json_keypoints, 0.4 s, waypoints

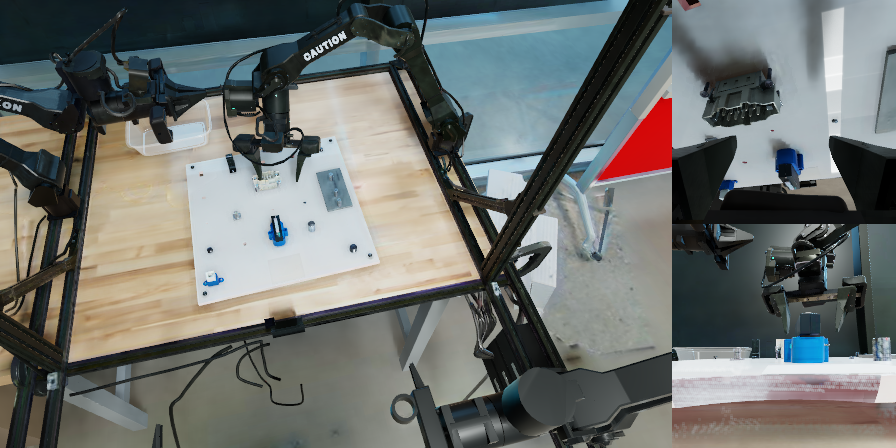R 421 47 82, 13 48 -87, -96 27 1, 78. Camera 440 708 838, -13 -55 -83, -97 22 0
{"arm": {"points": [405.6, -10.6, 186.3, 468.3, 34.3, 82.0, 373.4, 60.5, 82.7]}}

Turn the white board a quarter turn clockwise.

{"arm": {"points": [448.7, -26.0, 180.8, 501.0, 28.5, 75.0, 401.3, 25.2, 71.1]}}
